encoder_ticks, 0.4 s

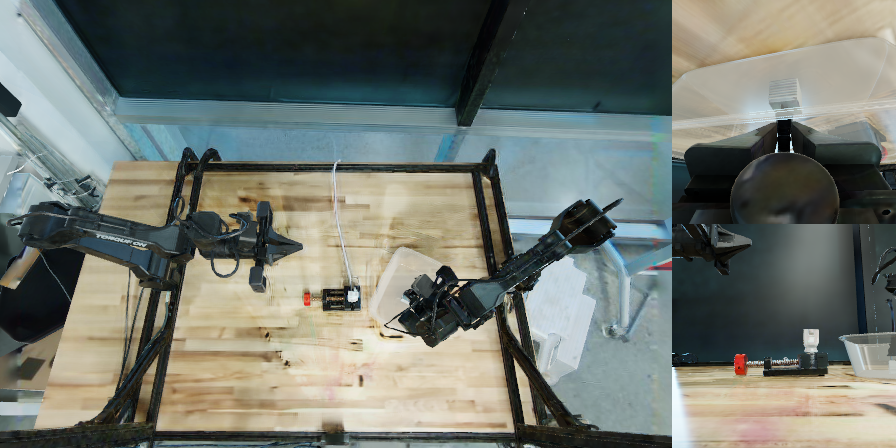R joints 32 85 37 -29 38 69, 266 44 46, 47 -42 -77, 66 75 -1, 12. Camera 462 308 1023, 0 -43 -90, -100 -1 1
2413,3010,2465,1714,2477,2830,12

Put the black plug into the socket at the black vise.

2413,2987,2488,1668,2476,2828,0
